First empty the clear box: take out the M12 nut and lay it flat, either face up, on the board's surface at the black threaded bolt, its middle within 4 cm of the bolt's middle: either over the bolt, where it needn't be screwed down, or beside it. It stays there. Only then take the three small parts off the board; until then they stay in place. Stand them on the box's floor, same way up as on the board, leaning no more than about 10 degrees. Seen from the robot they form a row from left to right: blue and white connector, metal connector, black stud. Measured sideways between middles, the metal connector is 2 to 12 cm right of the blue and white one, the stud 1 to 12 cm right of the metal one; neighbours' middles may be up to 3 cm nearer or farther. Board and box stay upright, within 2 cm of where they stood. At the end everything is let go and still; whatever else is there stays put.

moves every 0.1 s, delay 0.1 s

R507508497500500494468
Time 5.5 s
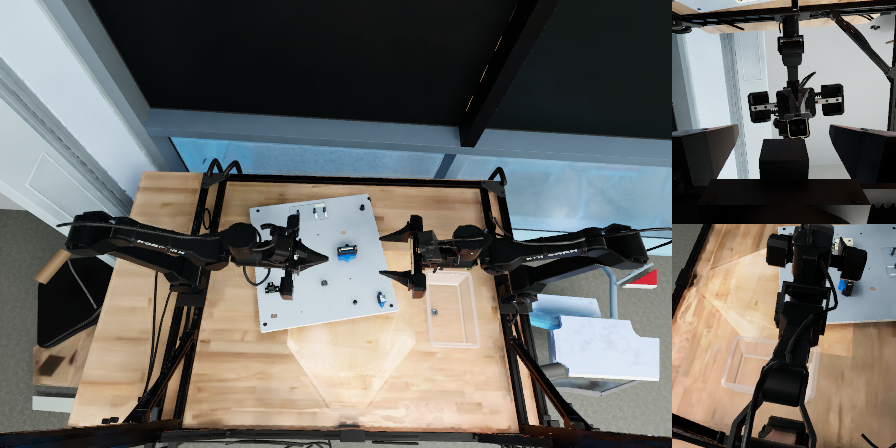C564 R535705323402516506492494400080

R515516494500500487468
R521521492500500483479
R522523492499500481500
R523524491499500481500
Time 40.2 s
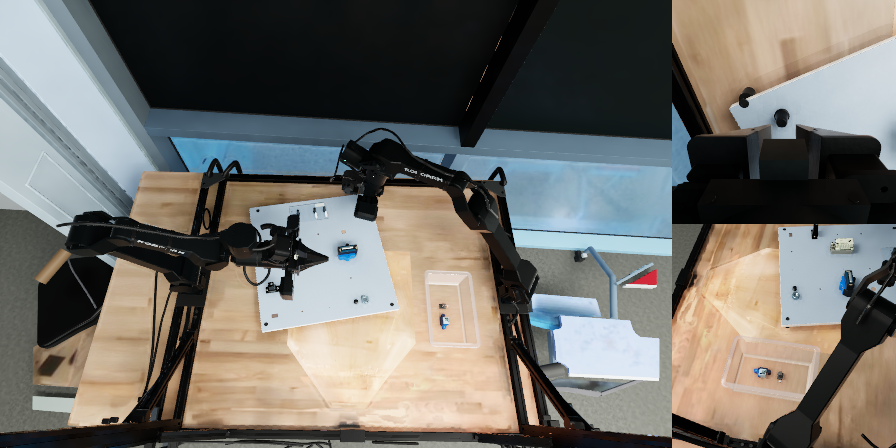C564 R534751384492600503478502403020

R498504503
R499502501
hold
hold
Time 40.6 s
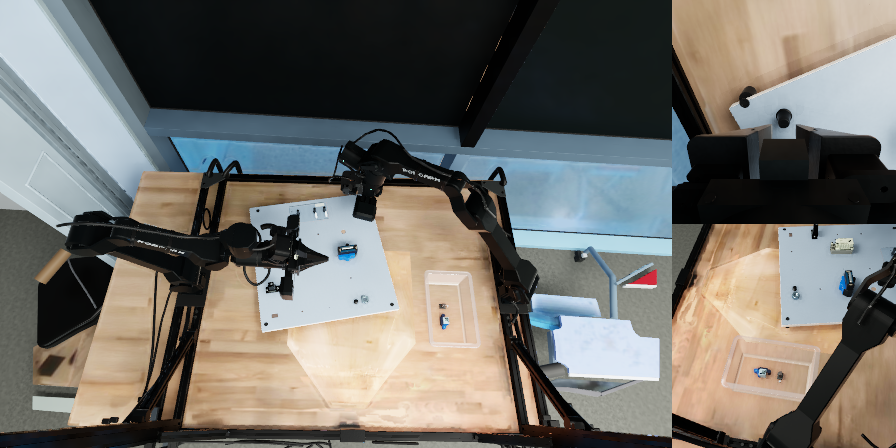C564 R533753384492600503478502403020

hold
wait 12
R499505501500500500510
R499508501500500500510
R500510501499500500506
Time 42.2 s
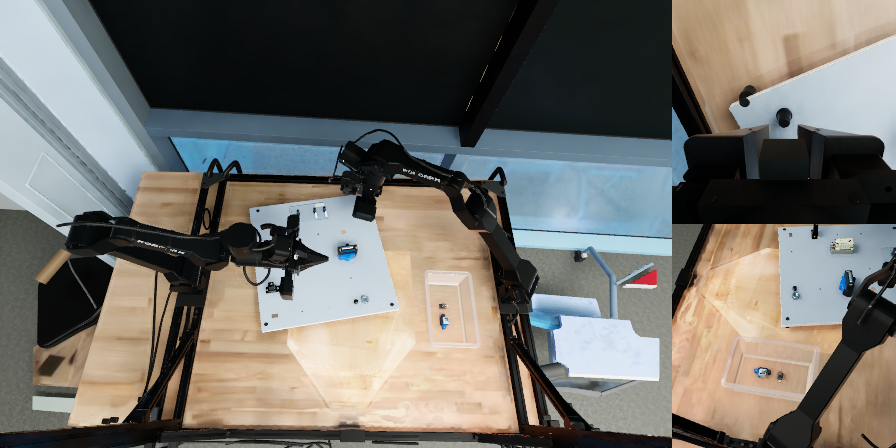C564 R533753385492600504478502403026

R501509501
R500506501
R500506501
R500506501
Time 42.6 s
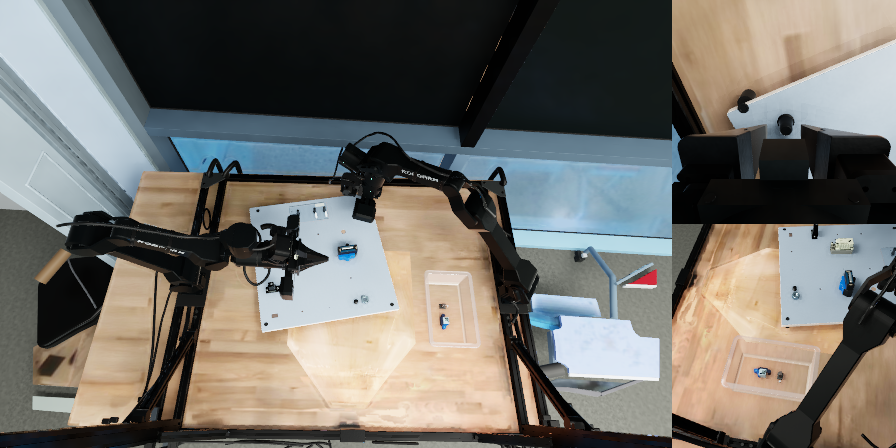C564 R533756385491600503478501403029

R500507501
R500505500
R501503500
hold
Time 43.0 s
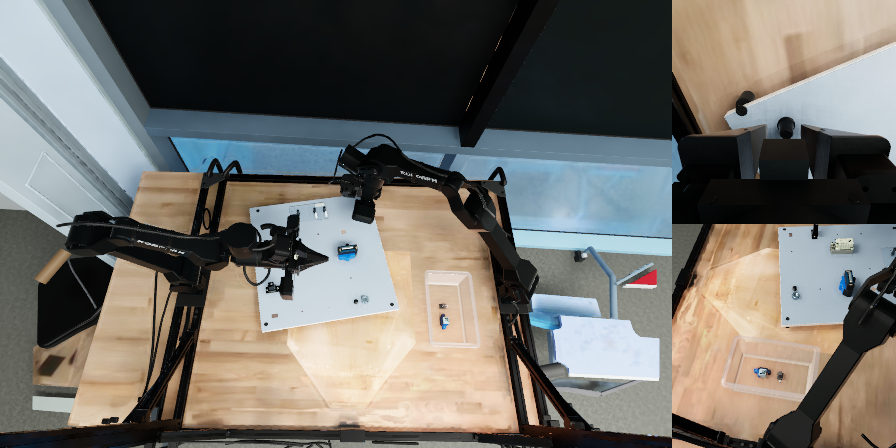C564 R533758385491600503478501403029

hold
hold
R501500500500501499470
R500500500501500500470
R500500500501500500483
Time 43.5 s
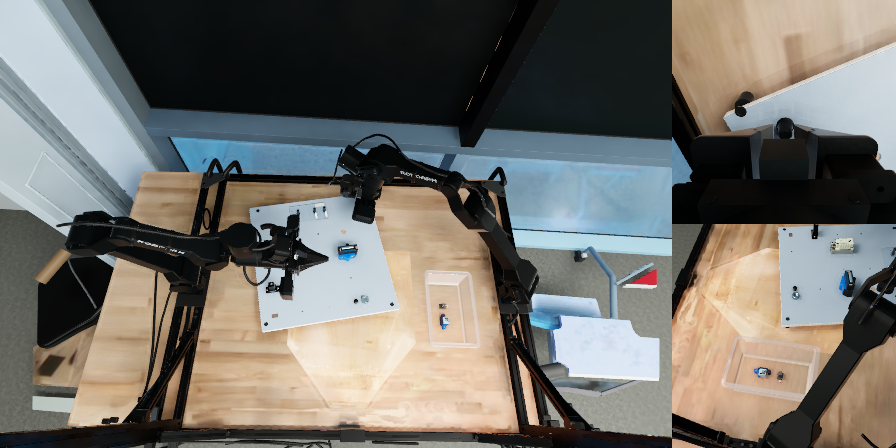C564 R533758385492600503478501402016

R500501500500500500486
R500500501500501500486
R500501500500500500486
R500500500
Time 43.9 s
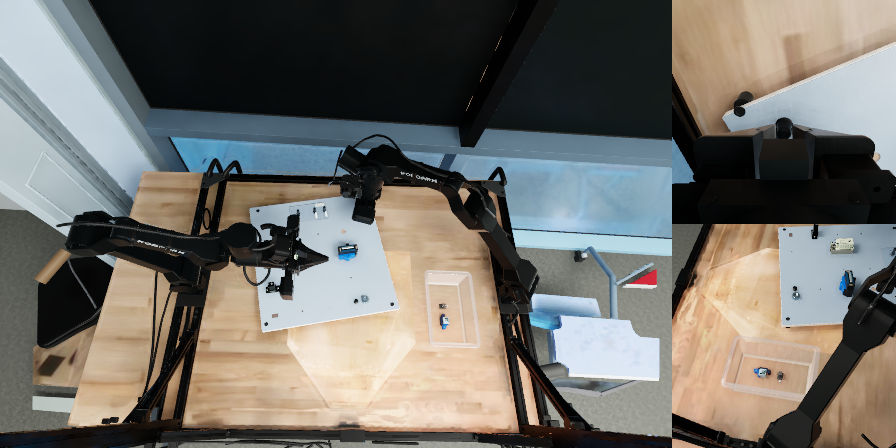C564 R533758385492600503478501402014

hold
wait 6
R500494501
R500487500
R504478496
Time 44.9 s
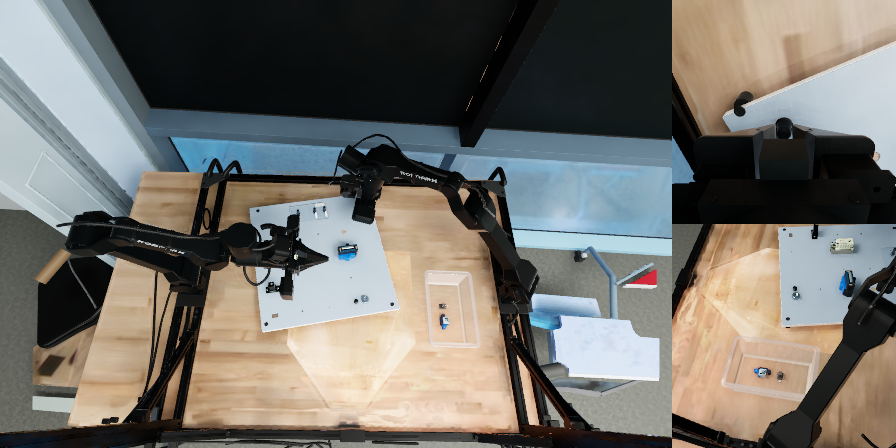C564 R533757385492600503478501403014

R508472492
R515481483
R521492477500498499490
R523499474
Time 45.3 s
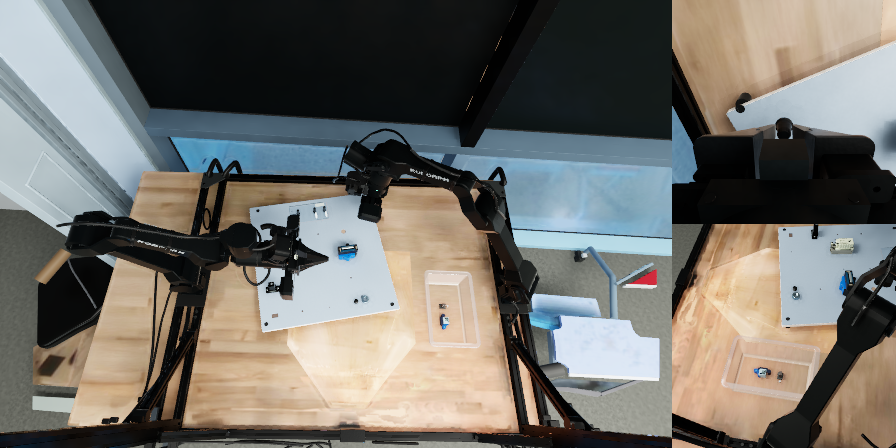C564 R537749380492600503478501402014

R523499474500498500490
R523499474500498501490
R524500474500498500490
R524500474500498500490
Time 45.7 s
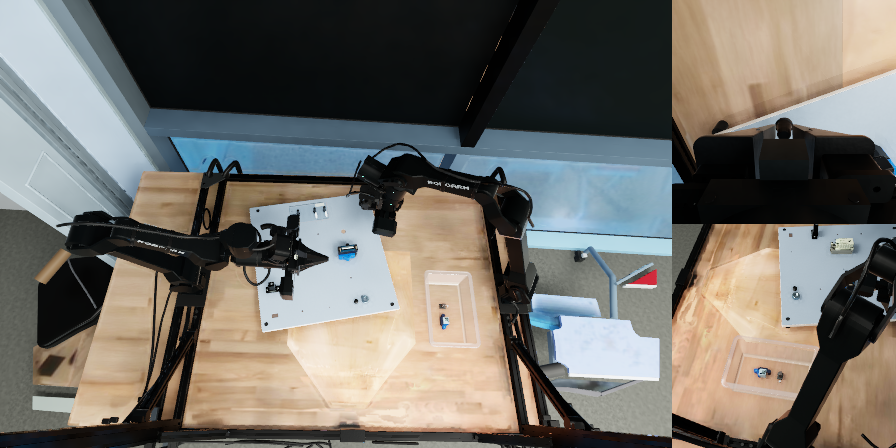C564 R546748369492600503481502402014

R523500474500498500490
R523499474500498500490
R523499474500498500490
R524500474500498500490
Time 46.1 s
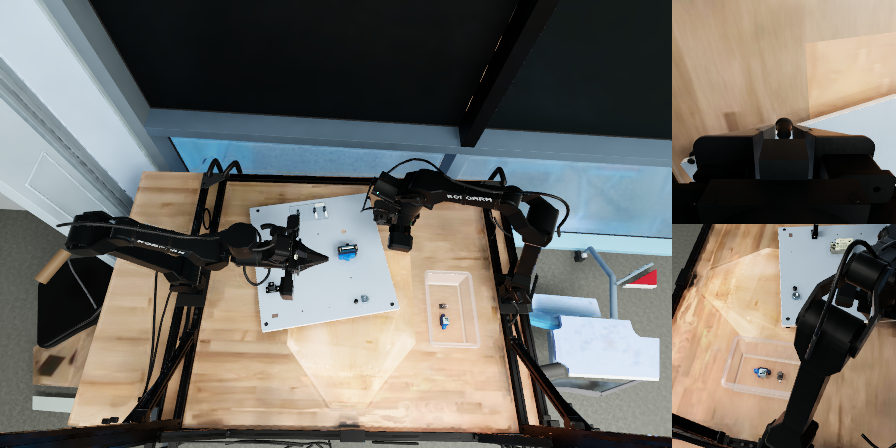C564 R555748358492600503484502401014

R523500473499498500490
R524499473
R524499473500498500490
R523500474
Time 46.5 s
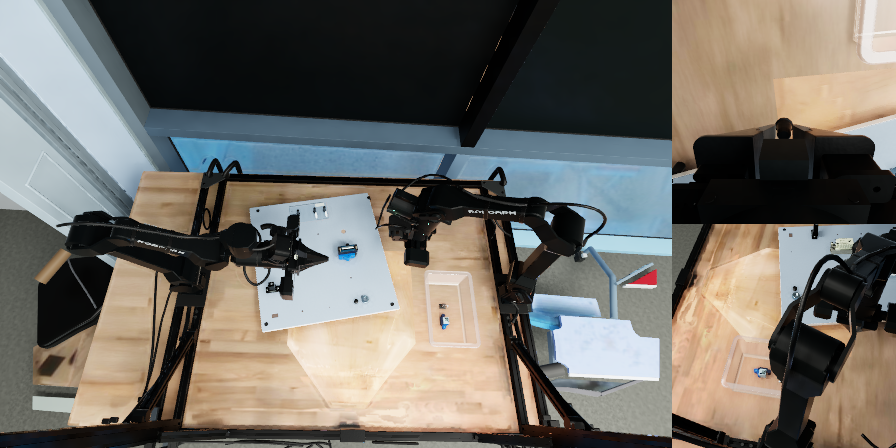C564 R564747347492600502487501401014

R523500474500498500490
R523499474500498500490
R524499474500498500490
R524499474499498500490
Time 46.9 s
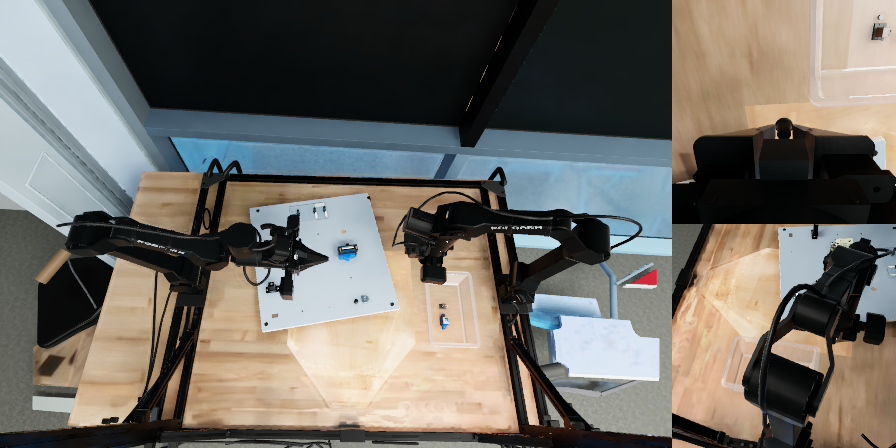C564 R573747336492600502490501400014

R524499474499498500490
R523500473
R523501473500498500490
R522508475500498500490
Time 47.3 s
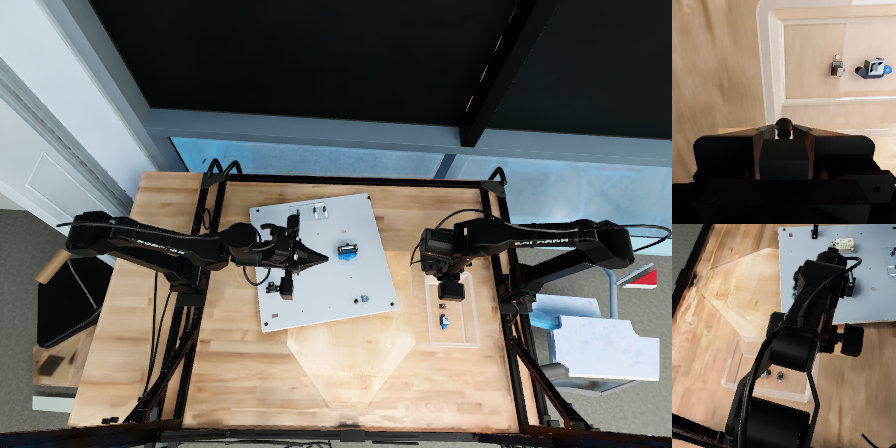C564 R582746325492600501493501400014

R520515478500498500490
R513523485
R507526492
R503521496
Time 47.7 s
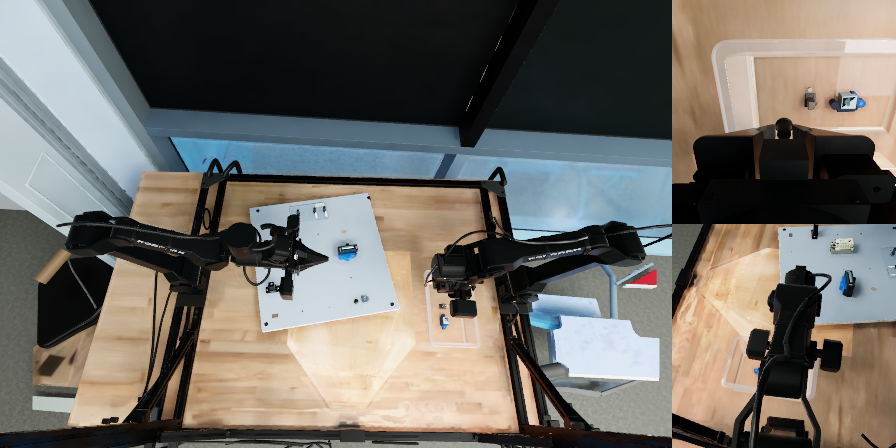C564 R589753317492600502495501400014

R501517498
R500515500
R500514500
R500511500
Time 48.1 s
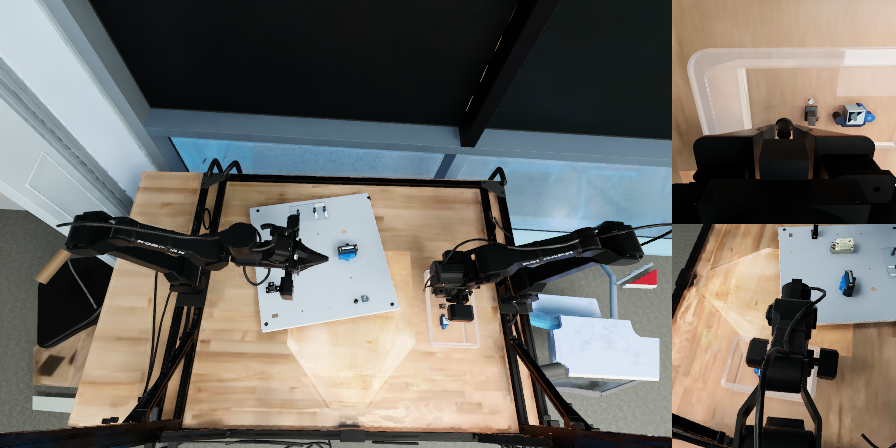C564 R589760317491600502495501400014

R500509500
R500504500
R500504500
R500505500
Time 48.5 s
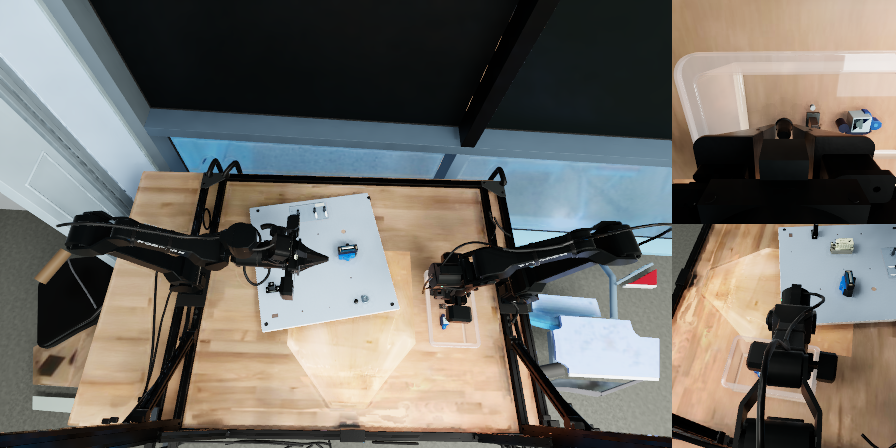C564 R589763317491600502495501400014

R500506500
R500506500
R500506500
R500503500
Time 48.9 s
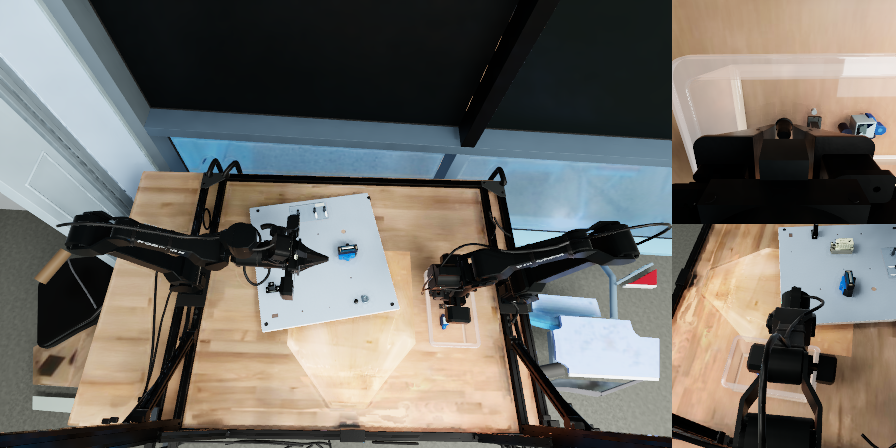C564 R589765317491600502495501400014

hold
hold
hold
R501500500500500500514
R500500500500500500508
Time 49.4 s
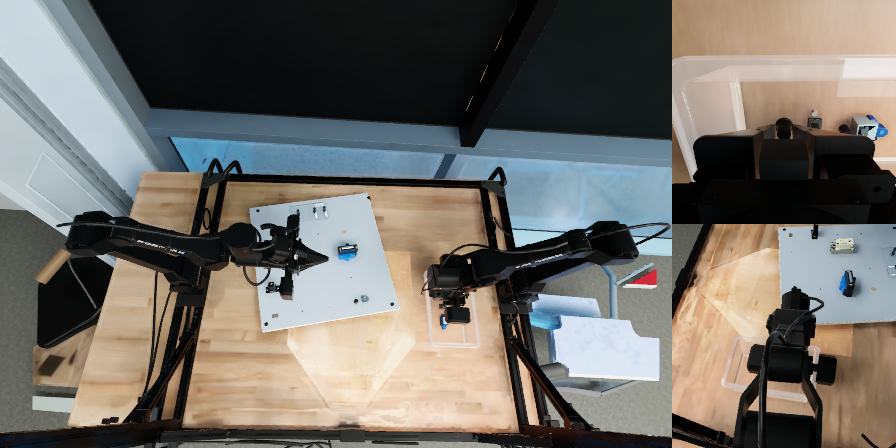C564 R589766316491600502495501400015

R500500500500500500506
hold
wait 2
R500485500
R500471500
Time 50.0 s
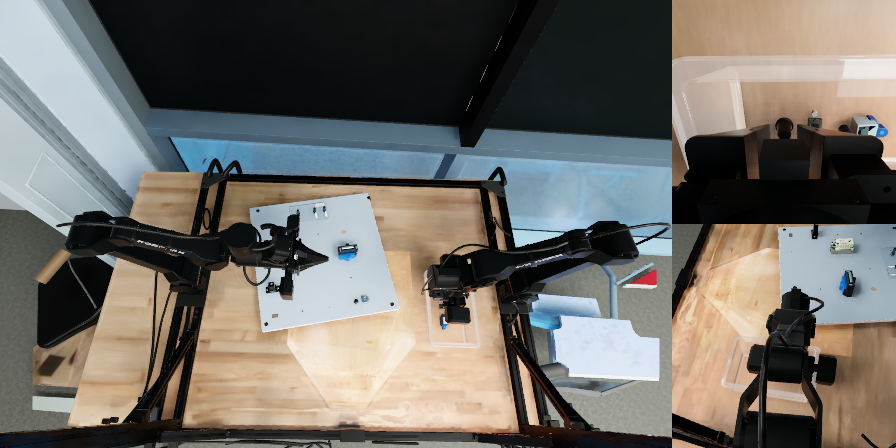C564 R589765316491600502495501400022

R500462501
R501460501
R501460500
R501462500
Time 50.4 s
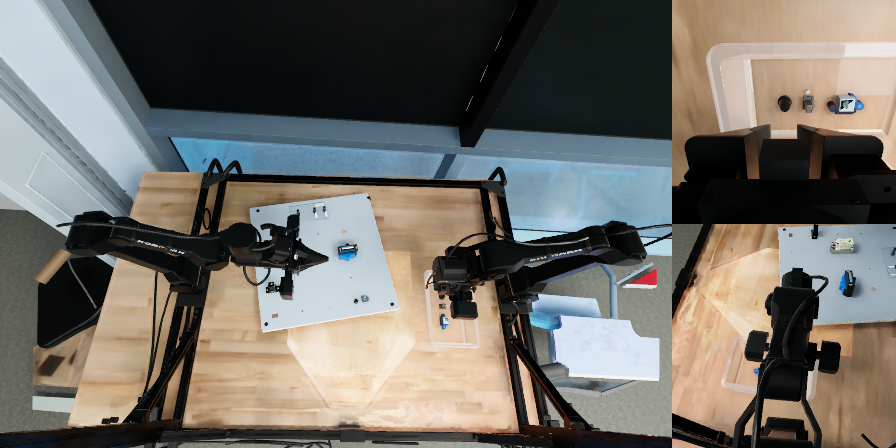C564 R589750317491600502495501400022

R501478500
R500492500
hold
hold
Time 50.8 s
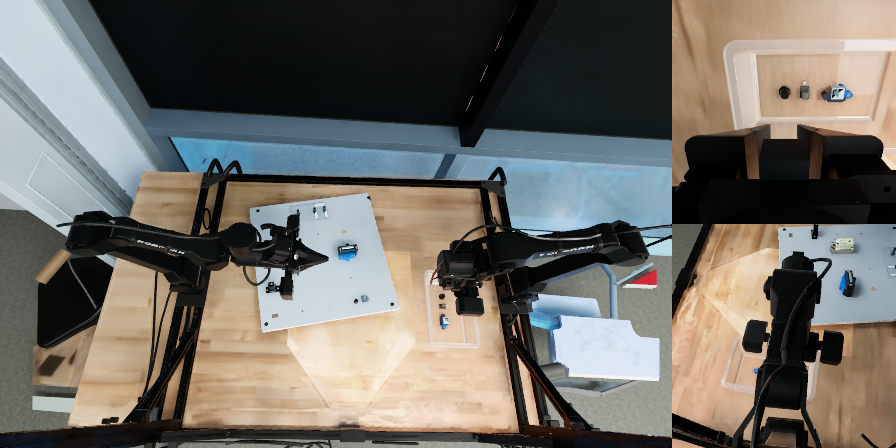C564 R589743317491600502495501400022

hold
hold
hold
hold
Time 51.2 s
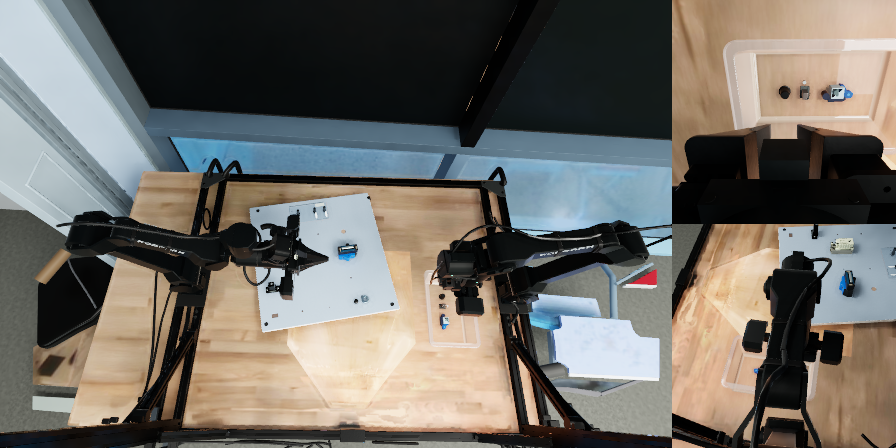C564 R589743317491600502495501400022

hold
hold
hold
hold
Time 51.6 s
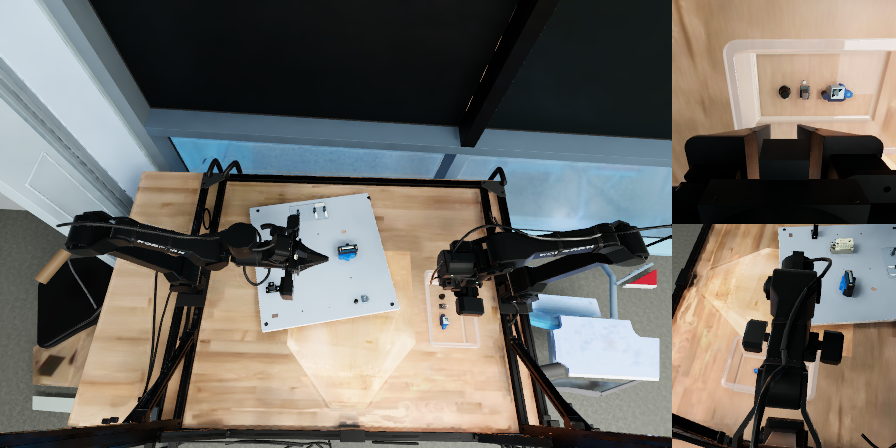C564 R589743317491600502495501400022

hold
hold
hold
hold
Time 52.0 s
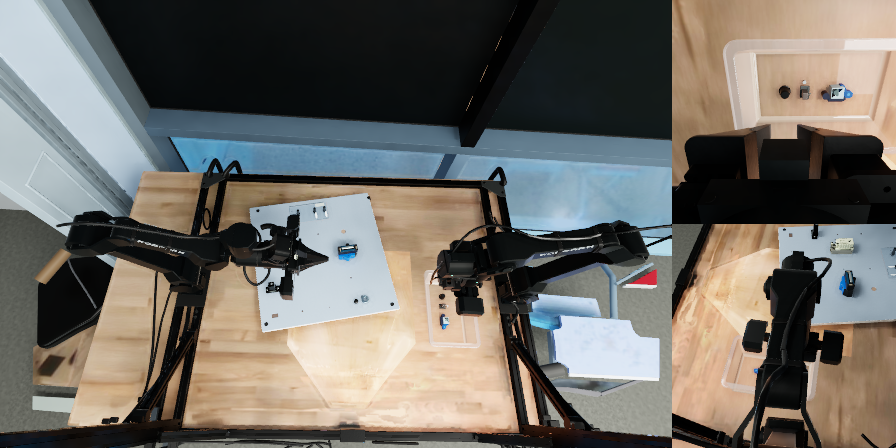C564 R589743317491600502495501400022

done
